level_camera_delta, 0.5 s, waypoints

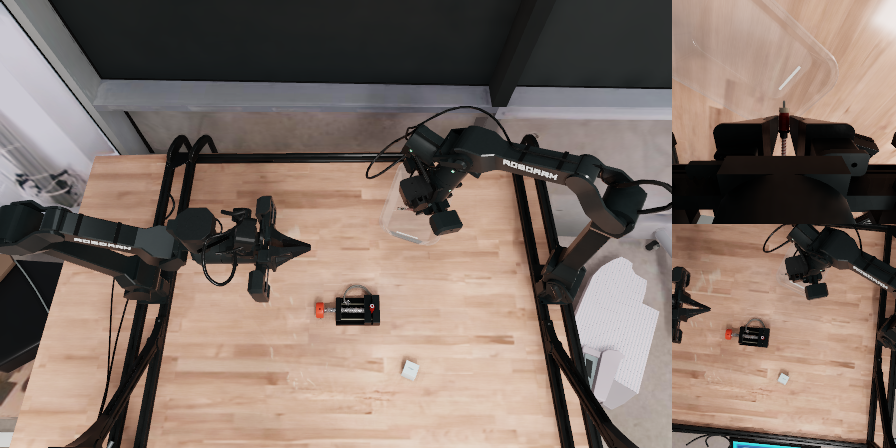R 165 909 479, -28 96 -4, 30 5 -95, 10. Camera 1033, -2 90 44, 100 2 0

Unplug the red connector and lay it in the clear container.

R530520550507495471490
